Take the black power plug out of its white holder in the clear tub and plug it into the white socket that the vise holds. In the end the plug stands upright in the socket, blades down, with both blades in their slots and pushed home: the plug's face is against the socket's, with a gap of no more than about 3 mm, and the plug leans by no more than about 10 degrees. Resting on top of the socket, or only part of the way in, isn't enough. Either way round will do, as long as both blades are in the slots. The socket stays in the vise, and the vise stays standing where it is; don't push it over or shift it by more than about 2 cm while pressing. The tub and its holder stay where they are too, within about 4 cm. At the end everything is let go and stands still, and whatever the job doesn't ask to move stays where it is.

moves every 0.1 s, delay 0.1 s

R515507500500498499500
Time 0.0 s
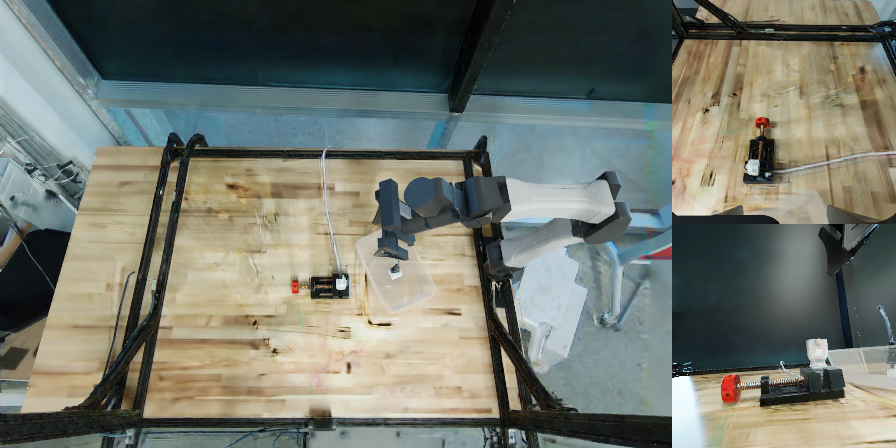C567 R526704327423564499499500600074

R530513500500496497500
R547526500500494495500
R554539500500493493500
R554550500499493491500
R551553499499492490500
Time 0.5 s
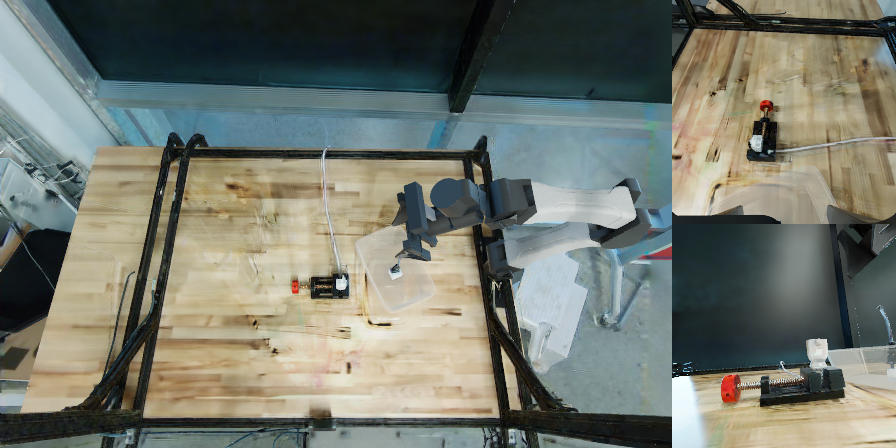C567 R542709327423564495494500600074

R541547498499492491500
R533541497499492492500
R520529498499494493500
R512522498499496494500
R507517498499498495500
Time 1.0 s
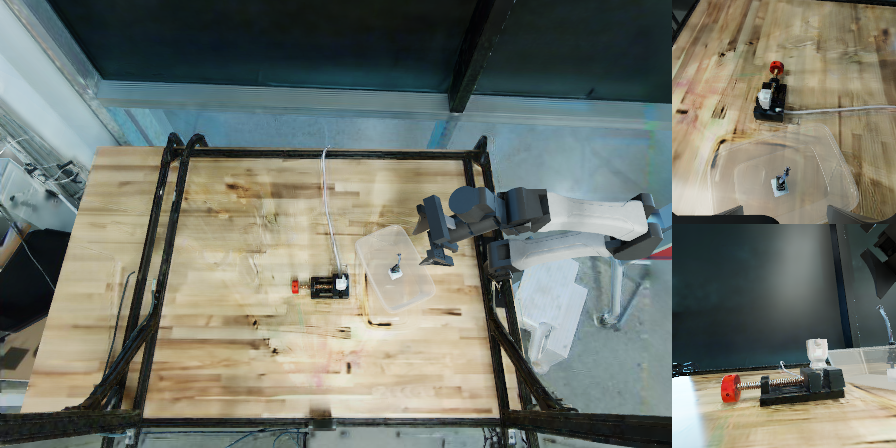C567 R552719327427567490487500599074

R507516498499499495500
R506515499499500495500
R506515499499500495500
R505513499499500495500
R503508500499500497500
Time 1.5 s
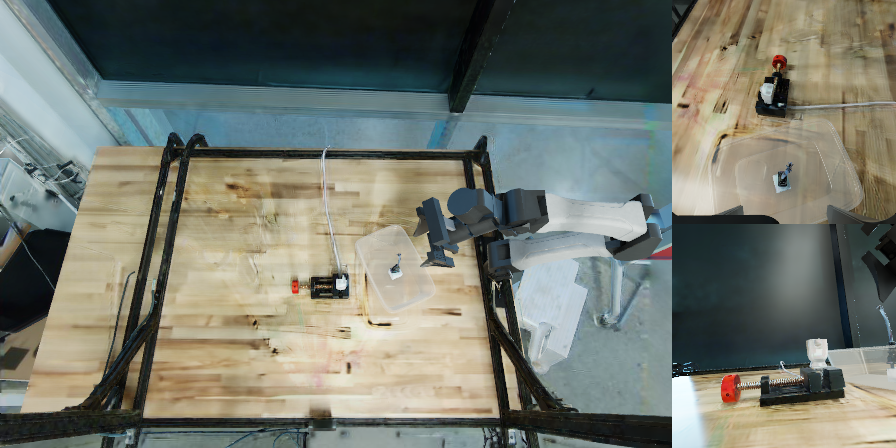C567 R553721326428569489486501599074

R501505500
R501503500
R500502500
hold
hold
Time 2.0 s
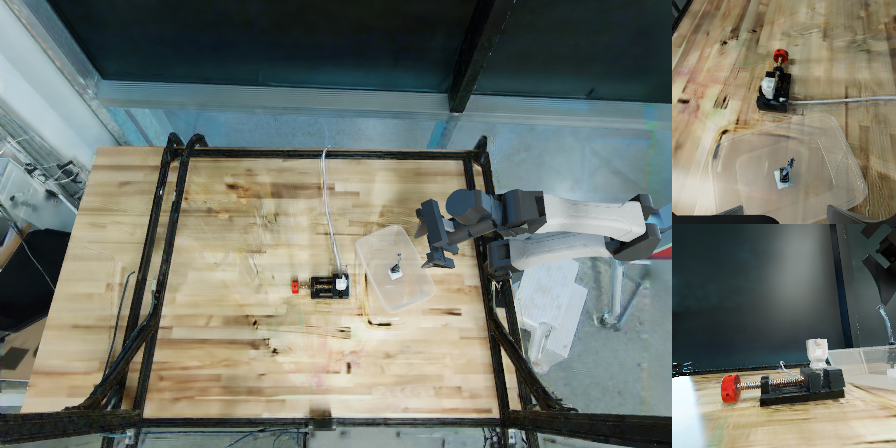C567 R554723326429570489486502599074

hold
hold
R497511499500500500493
R493522498500500500493
R490535497500500500491
R489541496500500499495
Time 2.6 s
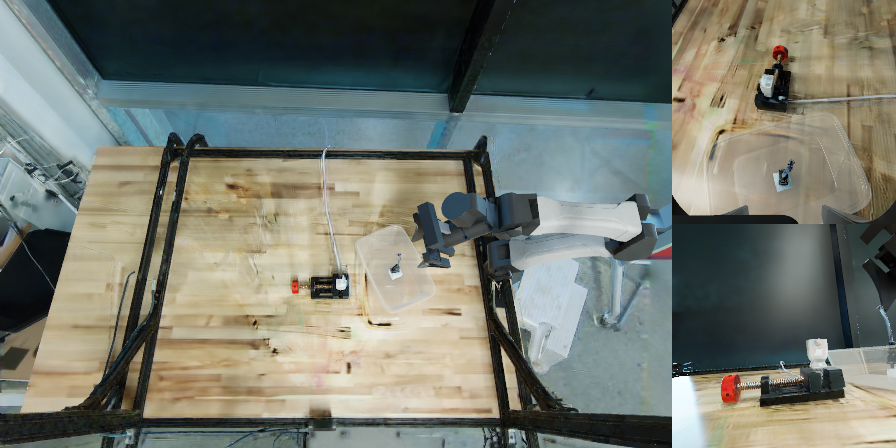C567 R552728326429570489486502599064

R490543496500500499490
R490542496500500498495
R492533496501500499489
R494525497
R496512498
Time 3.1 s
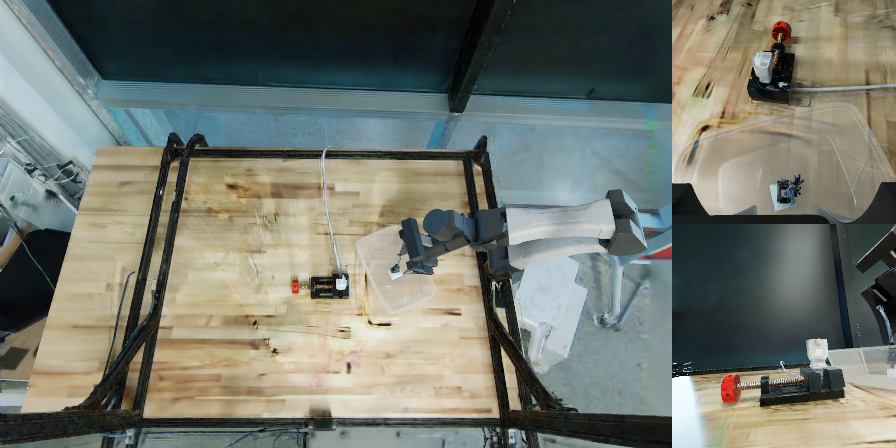C567 R548746325430570487484503599043

R498504499
R498499499
R497498499
R497498499
R497498499
R498499500
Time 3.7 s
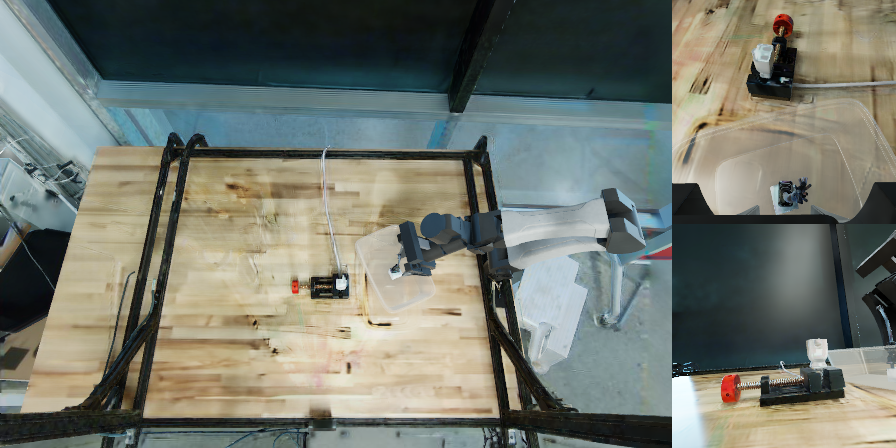C567 R547747325430571487484502599045

hold
hold
hold
hold
R496505498500500500493
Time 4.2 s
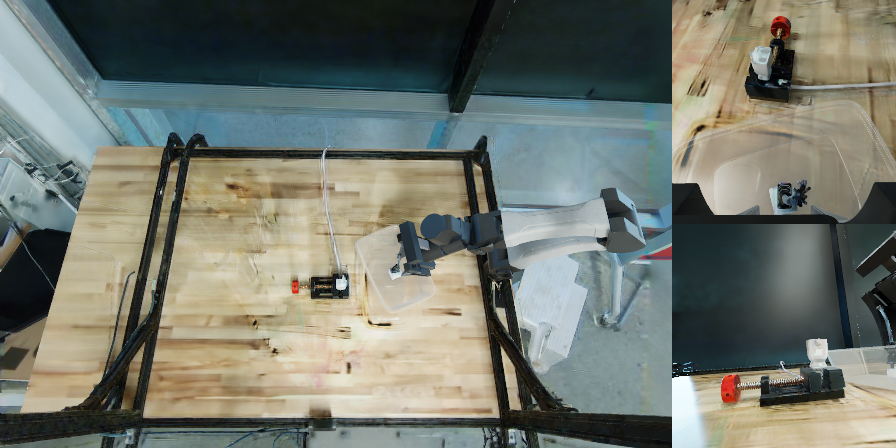C567 R547747325430570488485502599045

R492509497500500500493
R492513498499501498490
R494513499499501498495
R497508499500501499465
R500504499500501499471
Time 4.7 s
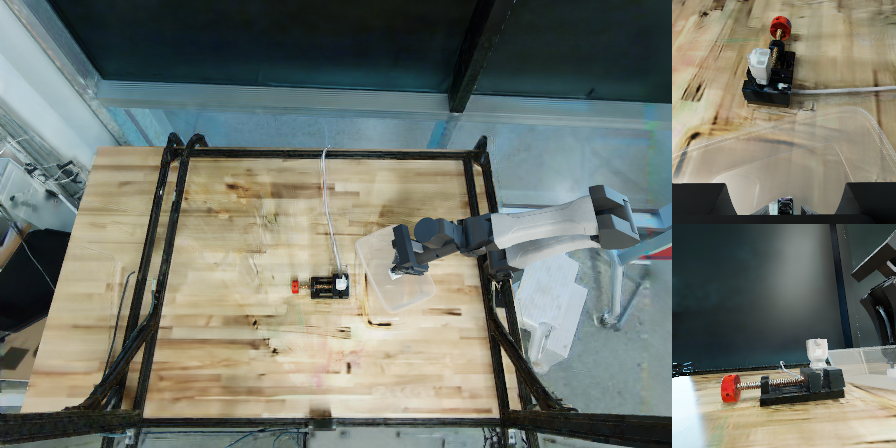C567 R543750324429570488486502599017

R500502500500501499483
R500502501500501499490
R500502501500500499490
R500501501500500499490
R494491501500500502490
R488481501500500504490
R488471500500500504490
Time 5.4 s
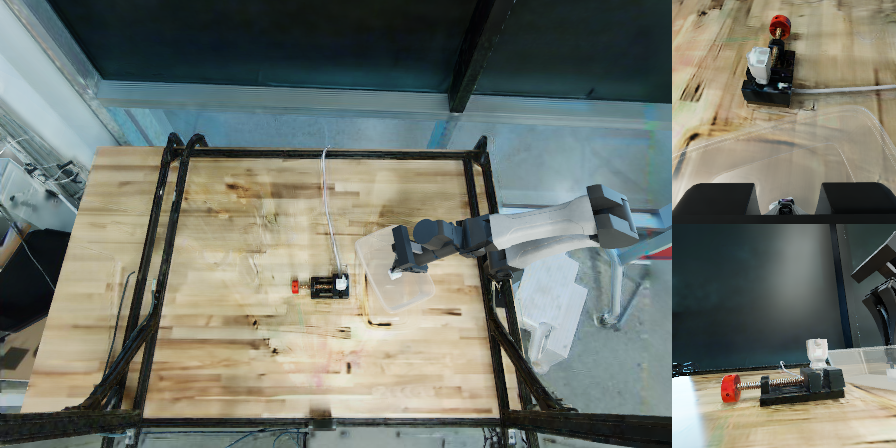C567 R543750324430570489486502599011

R489461501500500504490
R483448499500501505490
R479438497500502506490
R464435492500504507490
R454440488500506505490
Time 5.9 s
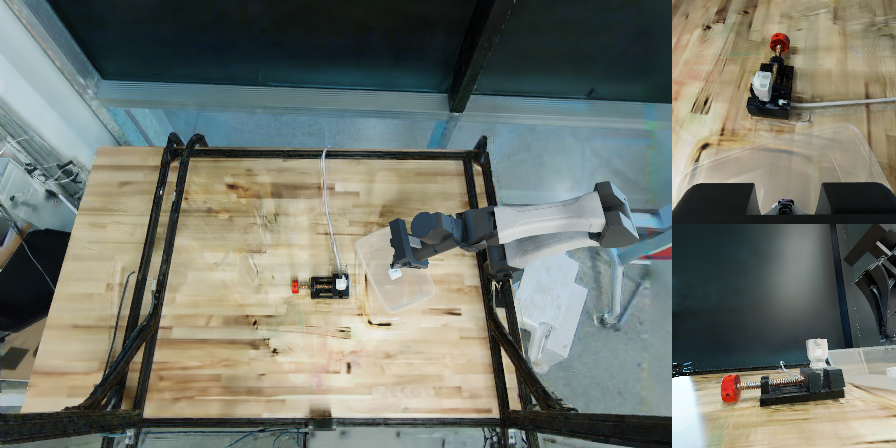C567 R539735323430571490487502599011

R447456485500508502490
R444466484500510500490
R444479484499511500490
R445487485499511501490
R458495489499509501490
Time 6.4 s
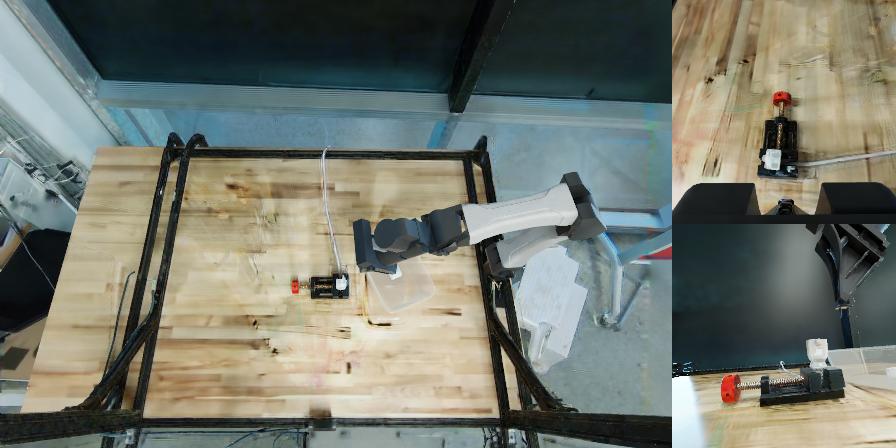C567 R517727316432574496496501600011

R469498492499507502490
R480497494499504504490
R486495495499502505490
R490492496499501504490
R494493497
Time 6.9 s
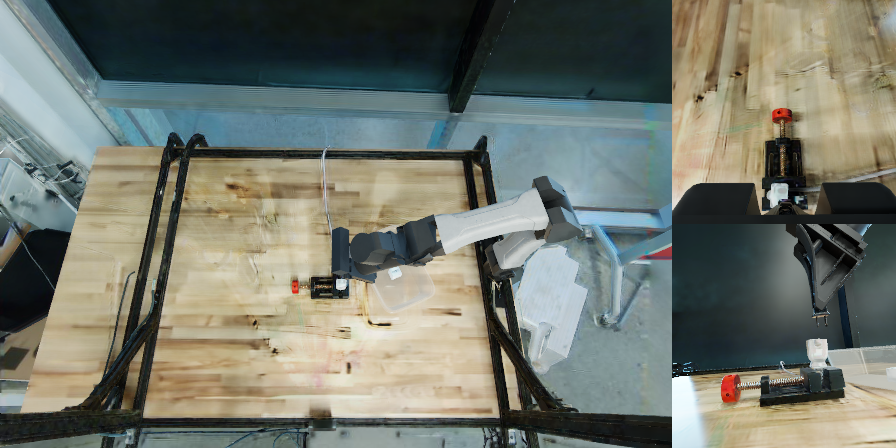C567 R510730314432574500501501600011

R495494498
R495493498
R495493498
R495492498
R495492498
R495492499
R497494499
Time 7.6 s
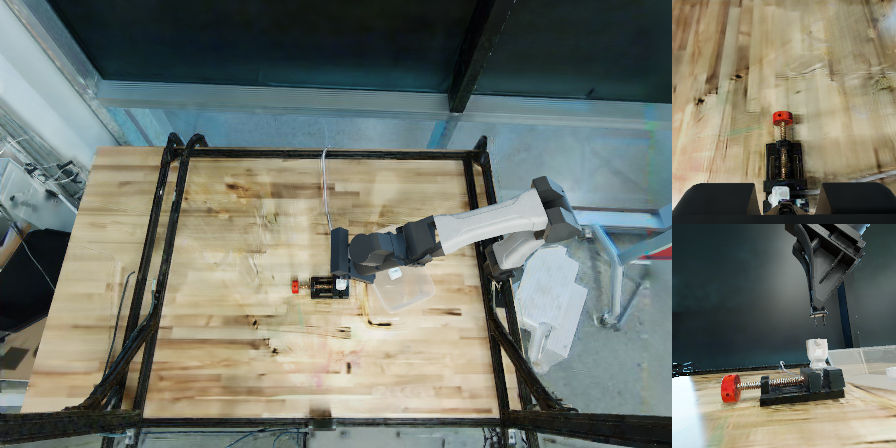C567 R509730314432573500502502600011

R499497499
hold
hold
hold
hold
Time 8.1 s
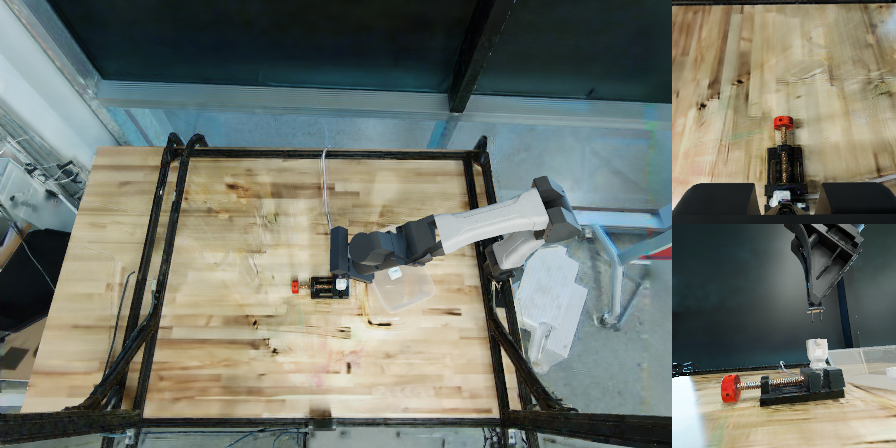C567 R508729314431572500502502600011

hold
R500504499
R500506498
R500509498
R500513498
R501516500
R504519501
R507519502501501497490
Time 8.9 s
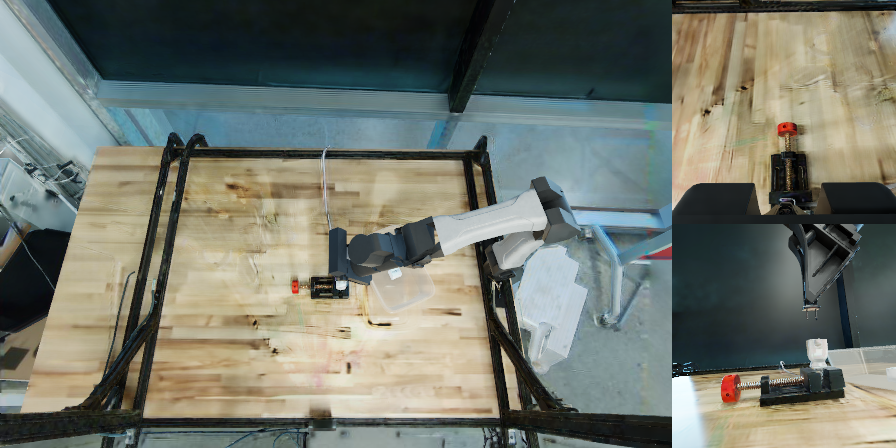C567 R506728313429570499501503600011

R508518502501501497490
R507516502501501497490
R507514502501500497490
R506514503501500497490
R506514503501500497490
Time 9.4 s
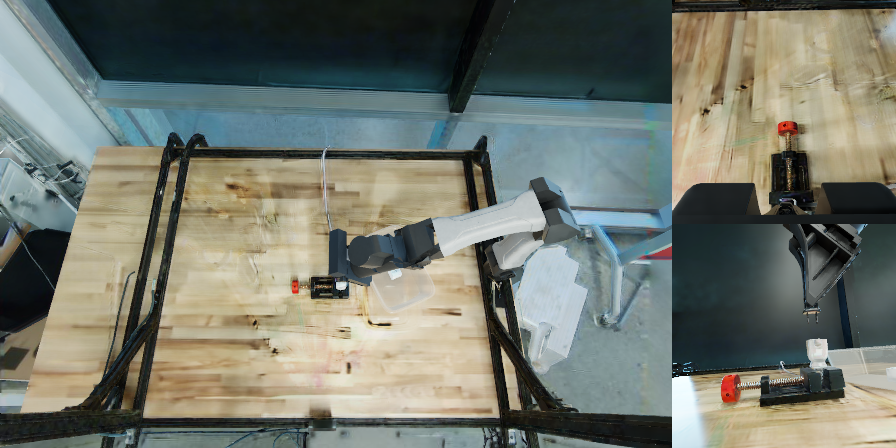C567 R507730312429571499501503600011

R506511502501500497490
R503507502
R501503501
R501502501
hold
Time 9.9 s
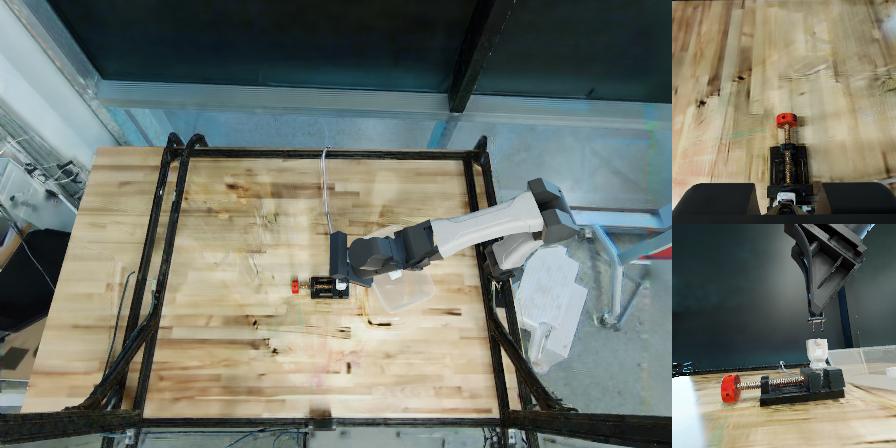C567 R508733313431572500502502600011

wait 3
R500502501
R500504501
R499506501
R499506501
R499506501
R499506501
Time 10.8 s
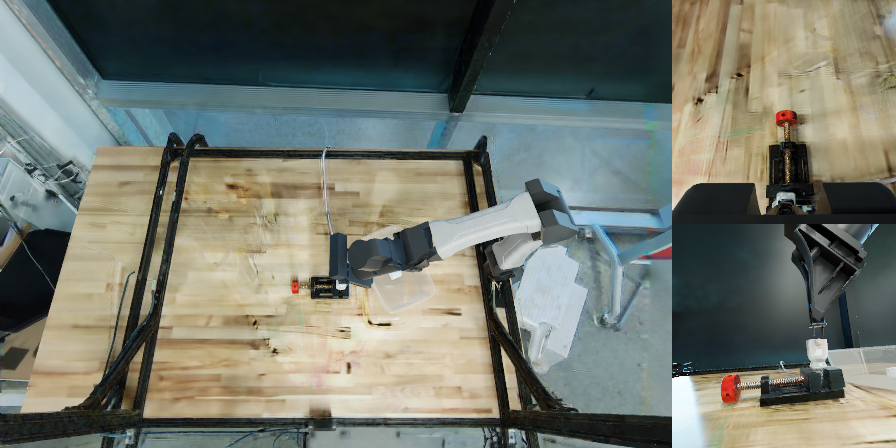C567 R508735313431573500502502600011

R498505501
R498507501
R499509501
R500511501
R500508502
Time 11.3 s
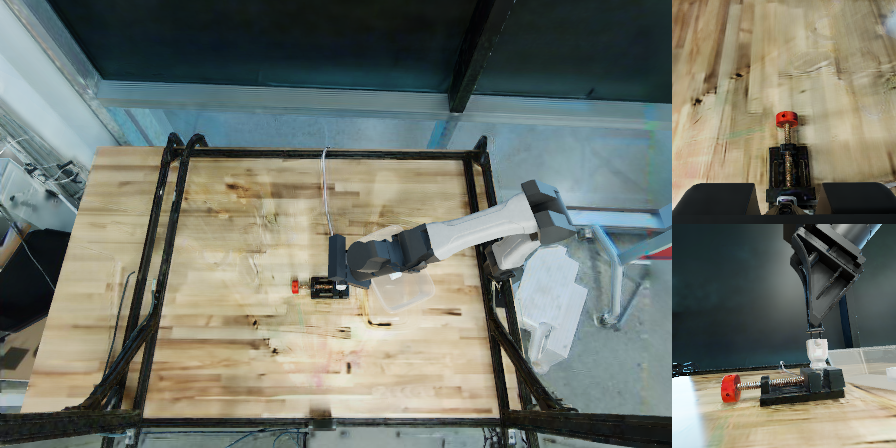C567 R507737313431572500502502600011

R500507501
R502508501
R504510502501500498490
R504510502
R505510502
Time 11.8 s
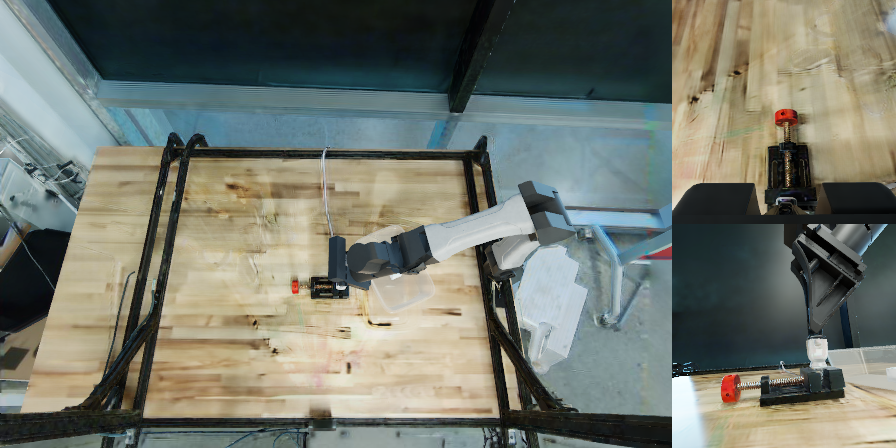C567 R507739313430572500502502600011

R506512502501500497490
R507513502501500496490
R509515502501500495490
R511518503501500494490
R511519503501500494490
R511519503501500494490
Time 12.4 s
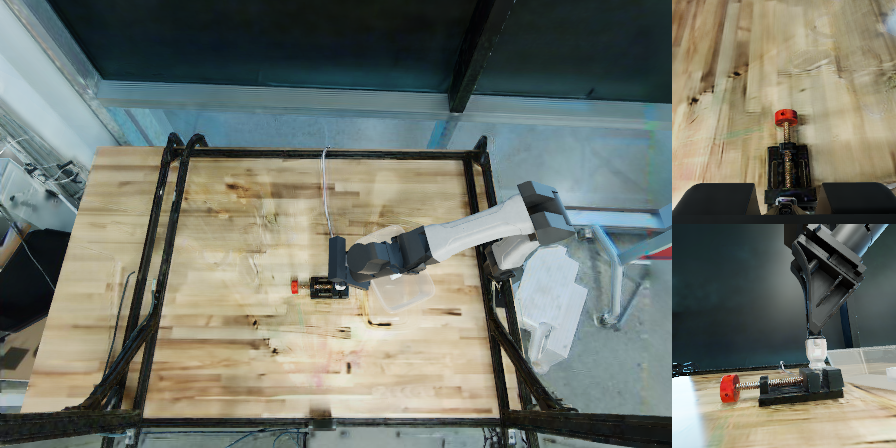C567 R507739313430571500502502600011

R511519503501500494490
R511519503501500494490
R511519503501500494490
R511518503501500494490
R511519503501500493490
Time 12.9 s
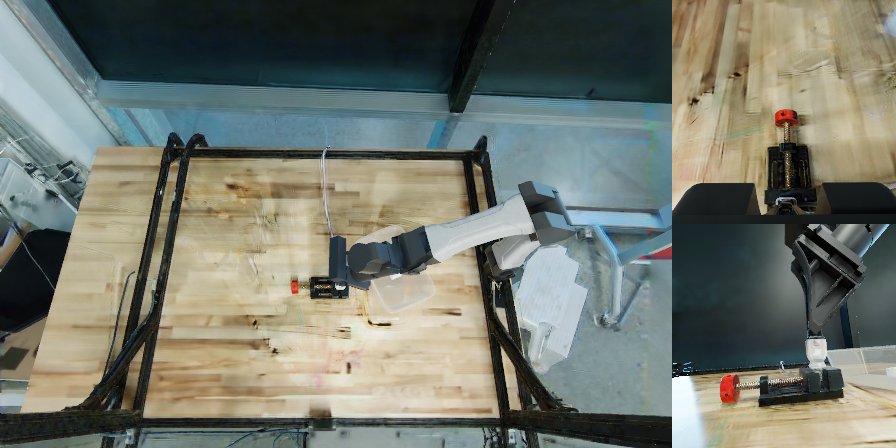C567 R507739313429571500502502600011

R511519503501500493490
R511518503501500493490
R506509501501500497519
R500500500500500500519
R505488500500500500537
R509473500500500501518
R515459499499500502517
R514440497498500507506
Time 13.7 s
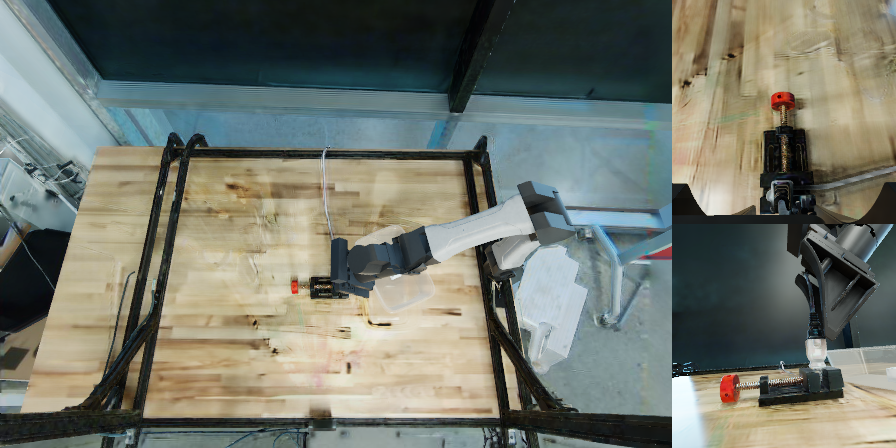C567 R514741314437577502502500600053

R513430495497500510513
R514431495497500511508
R514443496497500510512
R513453496498501508507
R506465497498501507505
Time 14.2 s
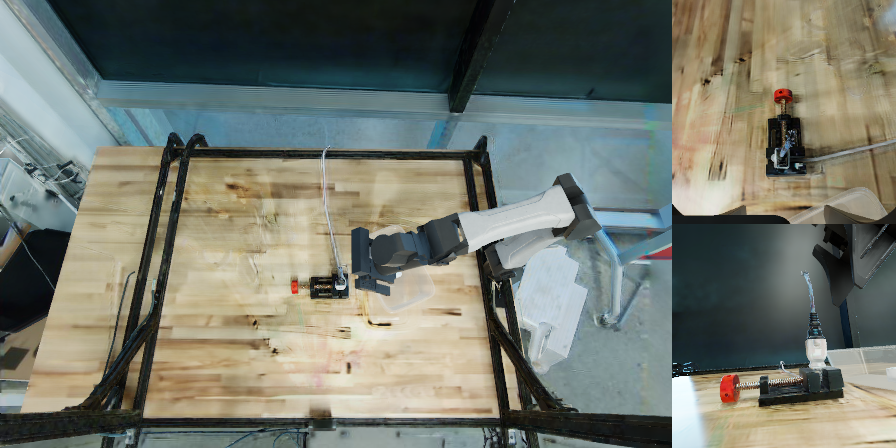C567 R521726313434575501501500600072

R500471497497501507500
R497475498497501507500
R497476498497501506500
R497476498497501506500
R496476497498500506500
R496479498498500506500
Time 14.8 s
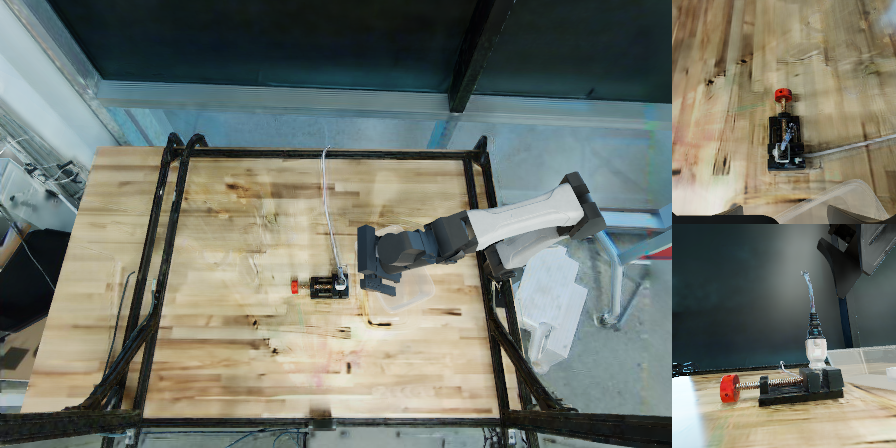C567 R522721313432573501502501600074

R498487498499500504500
R500496499
hold
hold
hold
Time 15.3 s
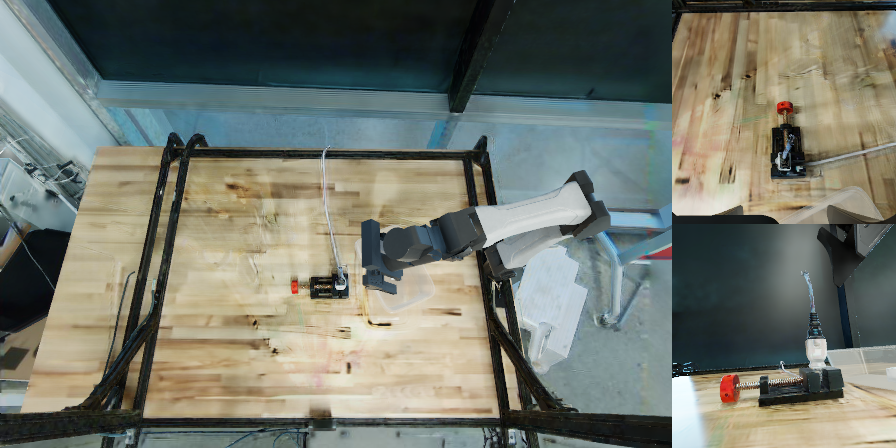C567 R522718313429571500502502600074

hold
hold
hold
hold
hold
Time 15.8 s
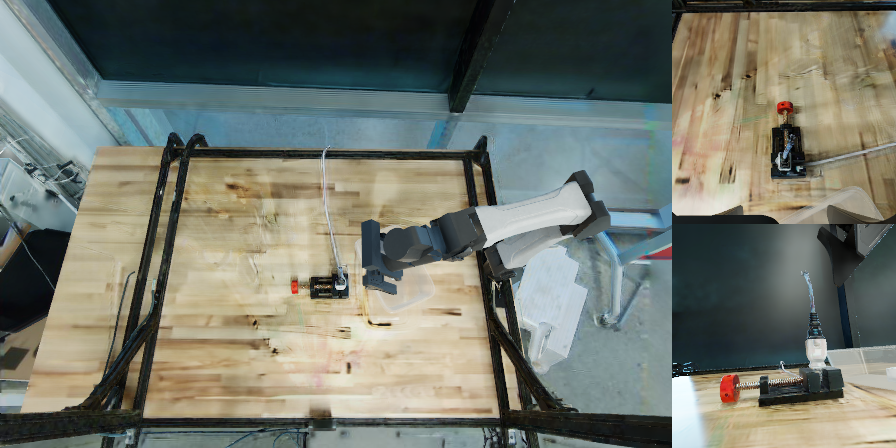C567 R522718313429571500502502600074

hold
hold
hold
hold
hold
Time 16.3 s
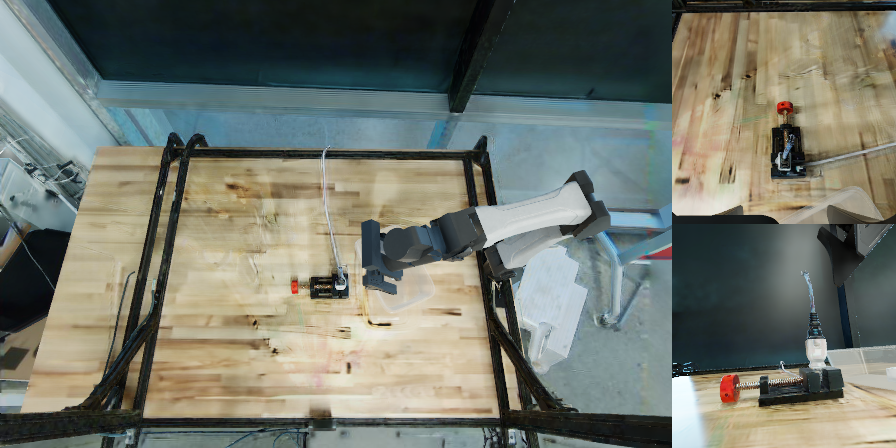C567 R522718313429571500502502600074

done
